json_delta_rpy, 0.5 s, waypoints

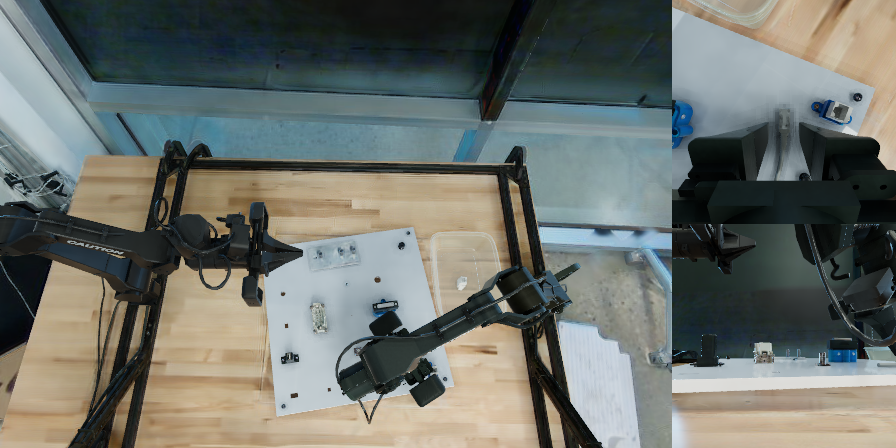R 299 134 55, -34 -22 -91, -54 84 0, 29. Camera 472 307 1043, 0 -44 -90, -100 -3 1

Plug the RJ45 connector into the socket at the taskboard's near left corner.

{"arm": {"position": {"x": -0.5, "y": -0.1, "z": -10.5}, "rotation": {"roll": -0.5, "pitch": 1.0, "yaw": 0.5}}}
